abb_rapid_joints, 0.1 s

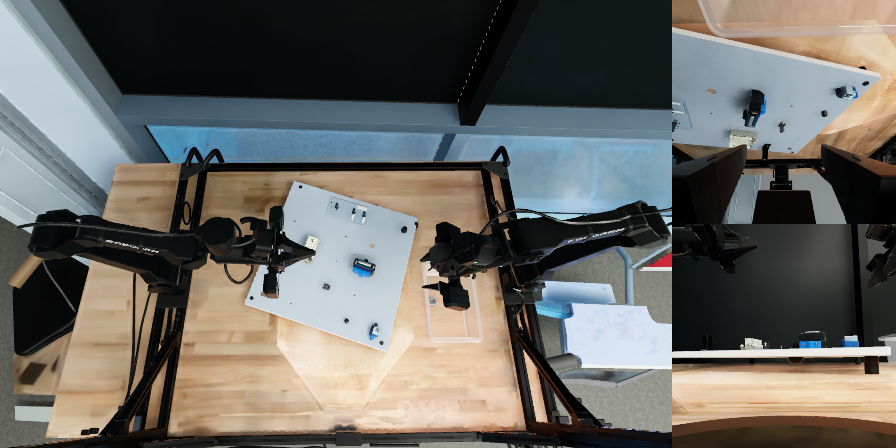R joints 9 58 48 -43 6 8, 276 26 179, 62 0 -79, 2 100 1, 59. Camera 494 298 1048, -1 -41 -91, -100 0 2
MoveAbsJ [8.8,57.7,48.5,-42.8,5.5,8.0], vmax, fine, tool0;
g_MoveTo 59.1;

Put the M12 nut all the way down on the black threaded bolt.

MoveAbsJ [11.5,65.2,51.8,-58.6,3.6,11.4], vmax, fine, tool0;
g_MoveTo 50.1;
